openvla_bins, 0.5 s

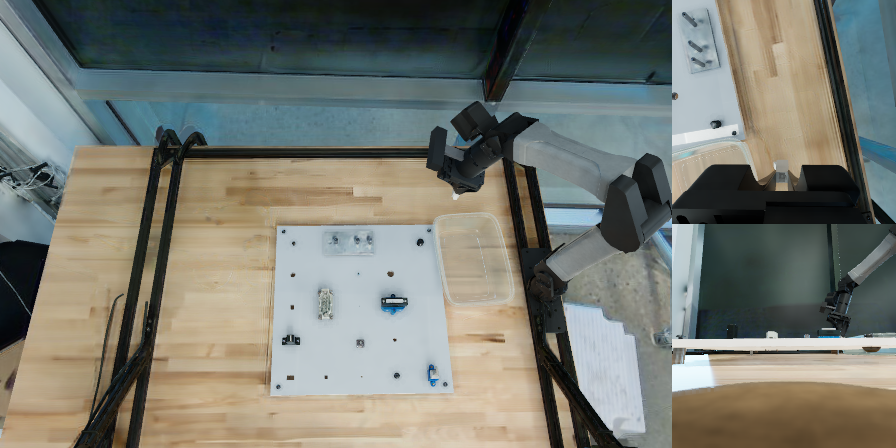R 292 -83 1075, -33 31 89, 20 -90 39, 14. Camera 1040, 1 -40 -92

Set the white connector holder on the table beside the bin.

127 139 152 127 129 128 0
